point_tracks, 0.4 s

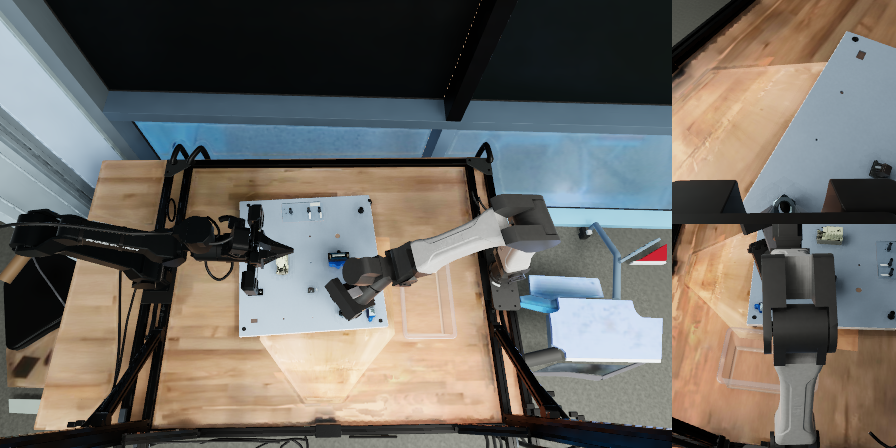R 25 217 1013, -59 65 49, -57 -76 32, 16. Camera 1078, 1 -39 -92
0: (376.5, 283.0, 0.954)
1: (350.2, 316.4, 1.007)
2: (342.0, 304.7, 1.018)

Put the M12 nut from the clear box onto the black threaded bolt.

0: (376.5, 283.2, 0.958)
1: (348.8, 313.8, 1.014)
2: (344.2, 307.3, 1.021)
